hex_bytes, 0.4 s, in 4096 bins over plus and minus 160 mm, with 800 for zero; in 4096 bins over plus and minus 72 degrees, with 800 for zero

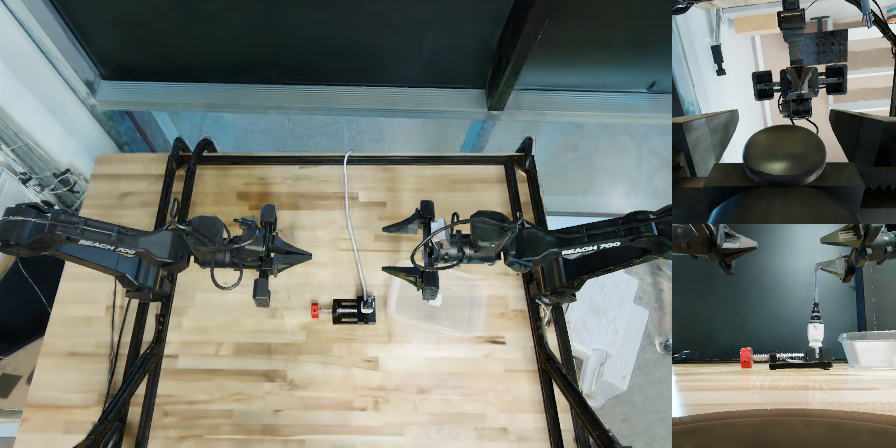R 86 786 309, -99 10 5, -6 -10 -99, 80. Camera 1034, -2 91 42, 100 2 0

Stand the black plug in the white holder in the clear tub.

8068478228199477EB161
